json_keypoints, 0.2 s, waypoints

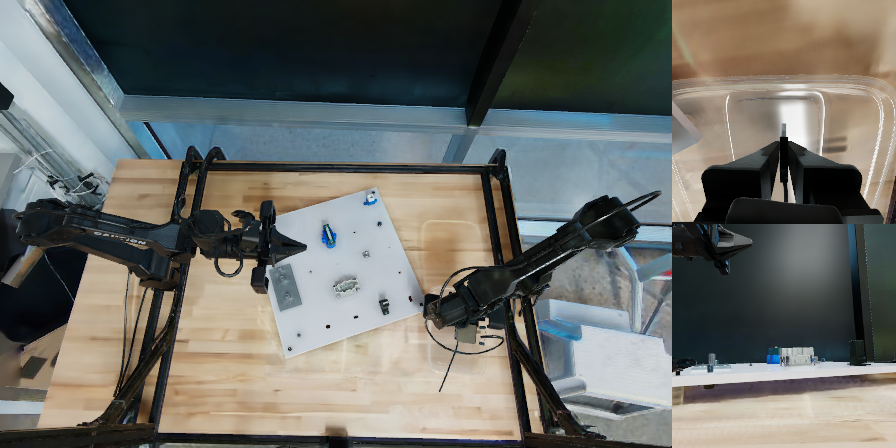R 164 84 23, -2 8 -100, -99 16 3, 8. Camera 467 296 1039, 0 -43 -90, -100 0 0
{"arm": {"points": [166.1, 74.0, 142.3, 177.6, 81.5, 22.3, 150.5, 85.8, 23.1]}}

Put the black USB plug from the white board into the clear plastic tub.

{"arm": {"points": [165.7, 74.0, 142.3, 193.5, 79.0, 21.9, 134.6, 88.3, 23.5]}}
